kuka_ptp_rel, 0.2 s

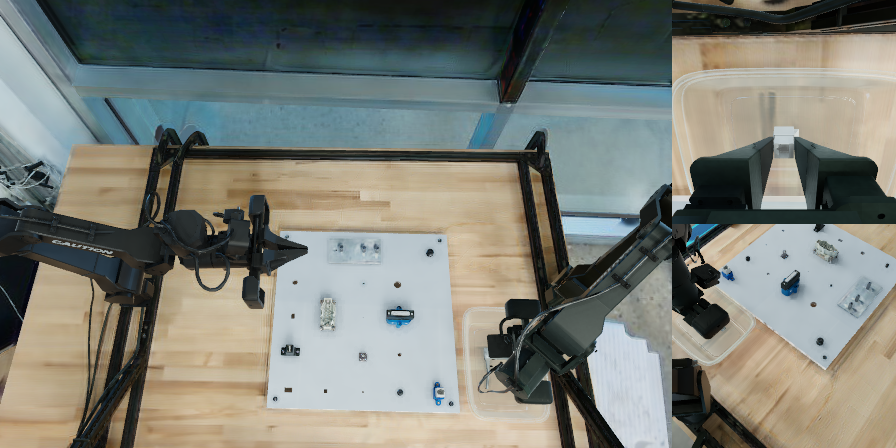R joints 45 73 42 -59 0 46, 128 129 73, -1 -1 -100, 2 100 -1, 18. Camera 481 294 1052, 1 -41 -91, -100 -2 0

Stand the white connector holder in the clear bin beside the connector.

PTP_REL {A1 0.34, A2 0.96, A3 -2.21, A4 3.17, A5 0.00, A6 0.36}
GRIP(0.0)
